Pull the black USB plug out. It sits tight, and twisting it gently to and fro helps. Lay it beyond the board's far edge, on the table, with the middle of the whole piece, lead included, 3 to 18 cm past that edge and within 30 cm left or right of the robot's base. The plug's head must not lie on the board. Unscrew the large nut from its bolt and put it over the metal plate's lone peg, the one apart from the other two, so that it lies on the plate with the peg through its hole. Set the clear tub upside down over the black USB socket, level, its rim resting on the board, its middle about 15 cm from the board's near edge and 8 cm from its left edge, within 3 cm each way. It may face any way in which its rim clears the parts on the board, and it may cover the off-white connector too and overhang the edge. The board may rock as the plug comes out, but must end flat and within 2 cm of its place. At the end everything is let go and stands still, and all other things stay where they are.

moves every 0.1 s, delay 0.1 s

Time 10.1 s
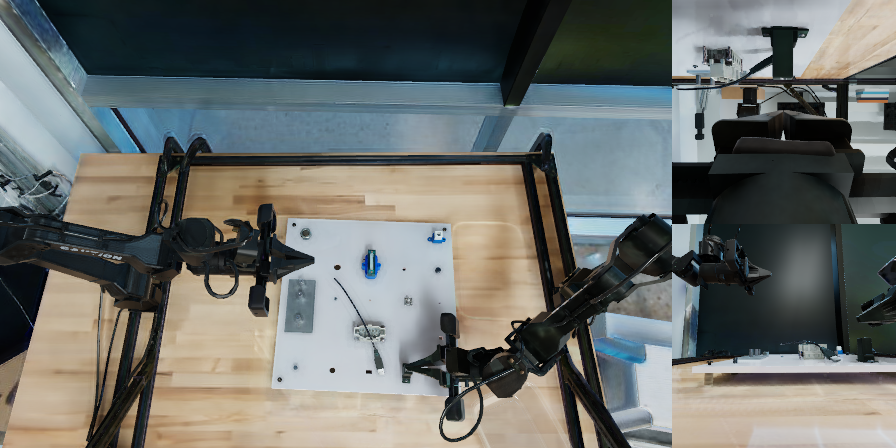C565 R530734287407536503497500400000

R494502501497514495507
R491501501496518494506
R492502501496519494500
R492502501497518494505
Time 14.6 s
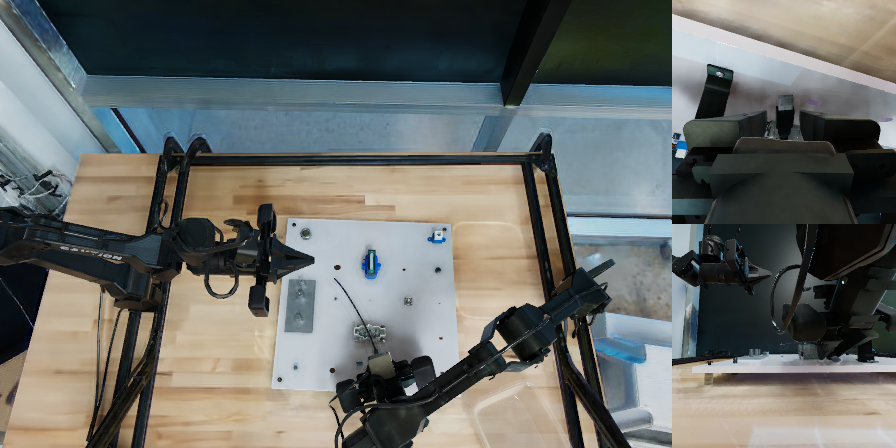C565 R518750294487573567404509472029

R500500500500500500470
R501500500500500500482
R500500500500500500485
R500500501500500500485
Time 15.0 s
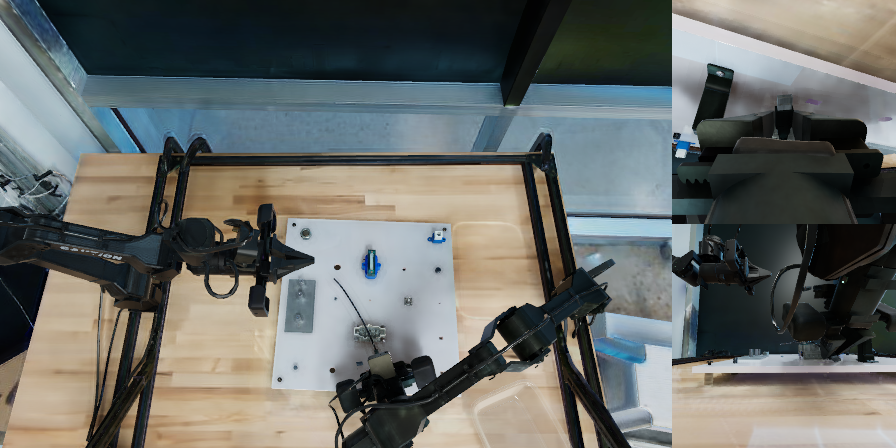C565 R518750294487573567404509472015

R500501500500500500485
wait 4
R496491500500497500490
R492482501500494500490
R486480498500487500490
R482484495501482500490
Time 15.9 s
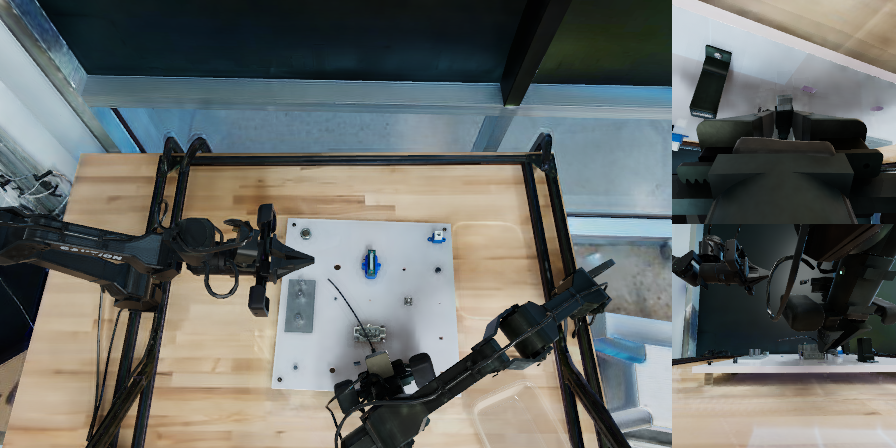C565 R516746294484573566406509467015

R480489492501480500490
R479491490501480499490
R478492489501480499490
R478494489501480500490
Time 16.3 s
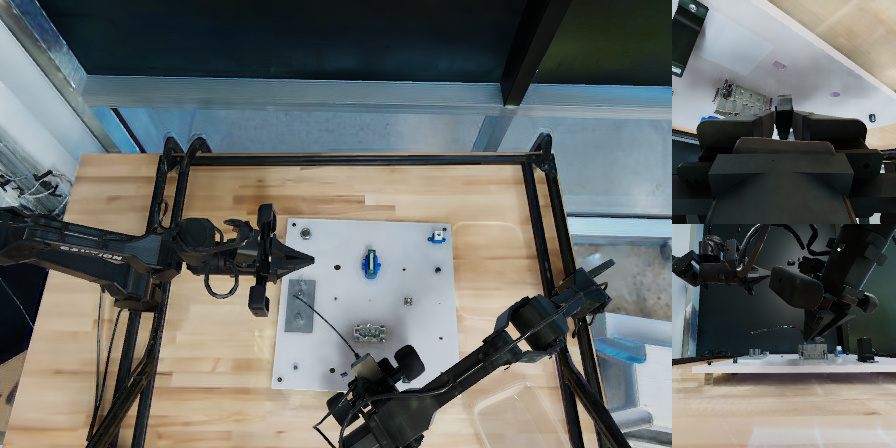C565 R508742291467573560419510443015

R476495488501480500490
R476498486501480500490
R475500484501480499490
R475502483501480499490
